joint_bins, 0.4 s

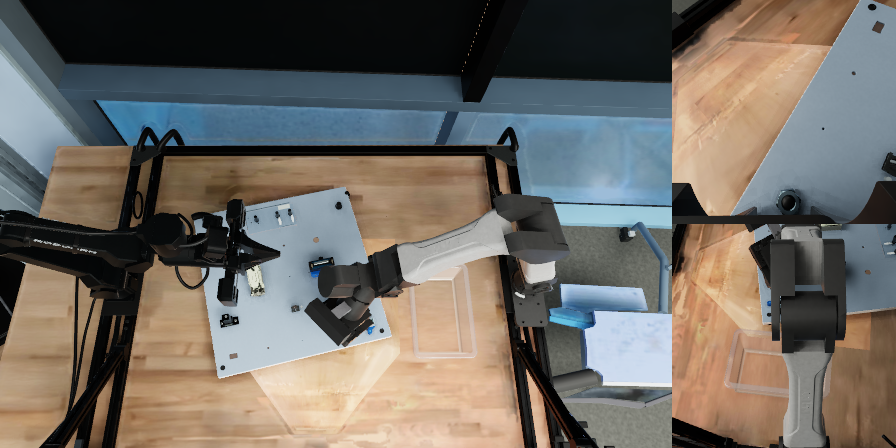R joints 8 111 71 -19 -23 -30, 420 104 46, 41 44 -80, 70 -71 -3, 46. Camera 448 298 1073, -1 -39 -92, -100 0 1

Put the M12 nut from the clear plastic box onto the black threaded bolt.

125 113 142 98 127 126 153
